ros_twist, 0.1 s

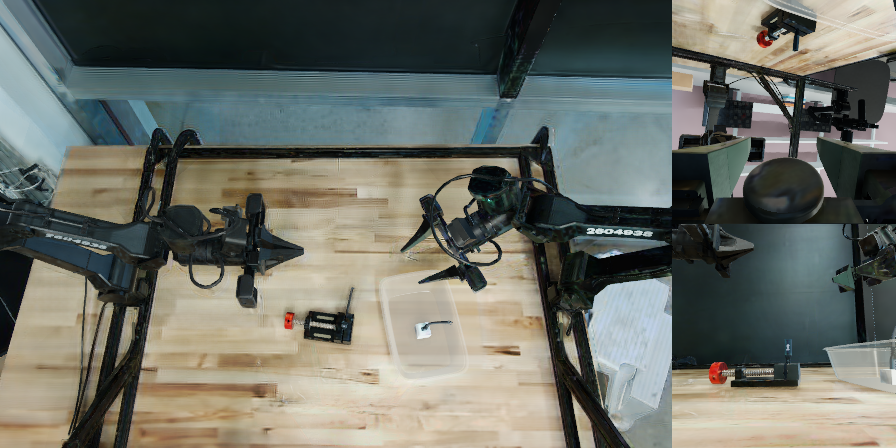R 334 0 210, 85 42 -32, -47 88 -10, 61. Camera 455 317 1042, 2 -43 -90, -100 -2 -2

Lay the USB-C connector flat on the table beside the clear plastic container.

twist: {linear: {x: -0.039, y: 0.015, z: -0.063}, angular: {x: -0.23, y: 0.26, z: 0.60}}
gripper: {position: 0.054}
